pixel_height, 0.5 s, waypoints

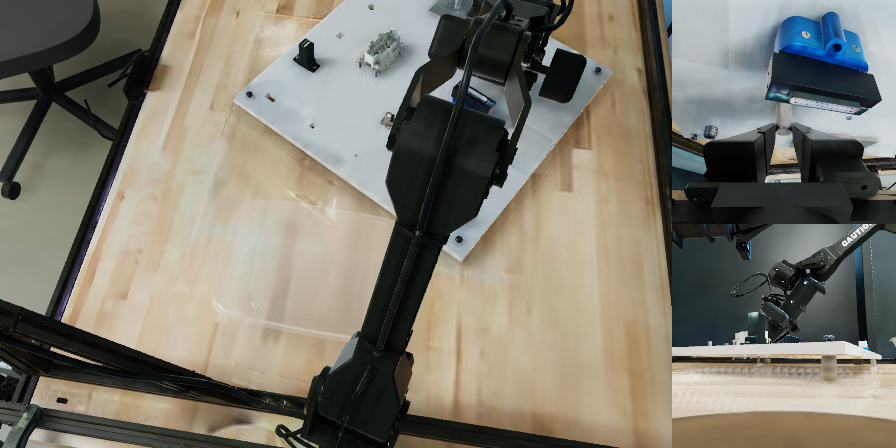R 231 652 595, 24 81 54, -91 0 40, 16. Camera 709, 0 88 48, 100 -1 0

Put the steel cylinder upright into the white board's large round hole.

R500074044501500500484
